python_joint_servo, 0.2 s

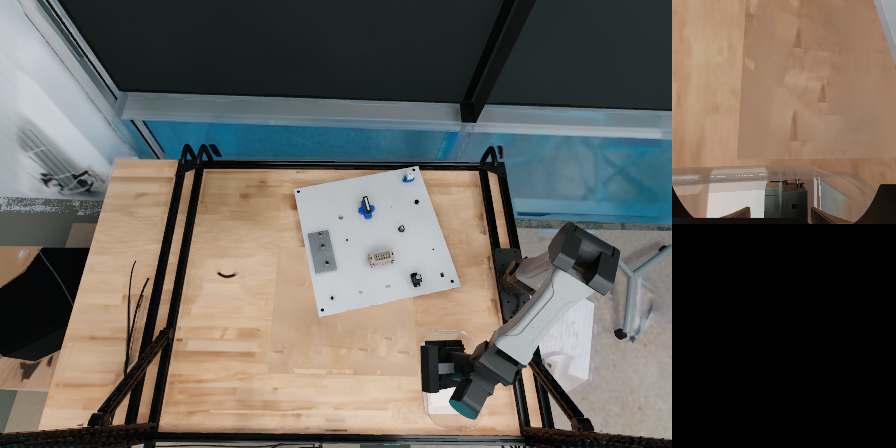R joints 54 98 54 -37 31 48, 215 198 25, 50 -18 -85, 1 -98 22, 52. Camera 464 311 1047, 1 -42 -91, -100 -2 0
arm.servo_j([0.946, 1.709, 0.947, -0.639, 0.534, 0.835])
arm.gripper.move(0.052)

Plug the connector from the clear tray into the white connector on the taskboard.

arm.servo_j([0.944, 1.715, 0.946, -0.643, 0.540, 0.843])
arm.gripper.move(0.010)
